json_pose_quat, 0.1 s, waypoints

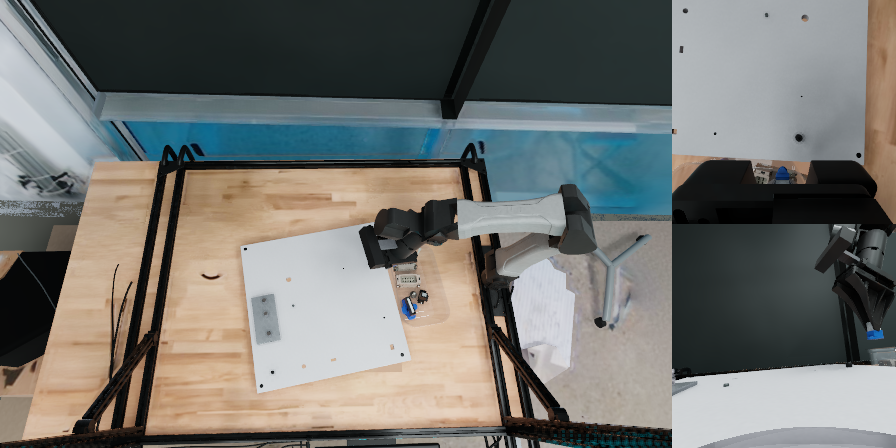R 280 -23 109, 38 8 -92, 24 -97 1, 14. Camera 451 302 1063, -2 -41 -91, -100 1 2
{"arm": {"position": [0.280, -0.023, 0.109], "rotation": [0.018, -0.973, -0.122, -0.197], "gripper": 0.014}}

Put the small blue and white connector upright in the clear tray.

{"arm": {"position": [0.242, 0.025, 0.118], "rotation": [0.017, -0.969, -0.130, -0.208], "gripper": 0.000}}
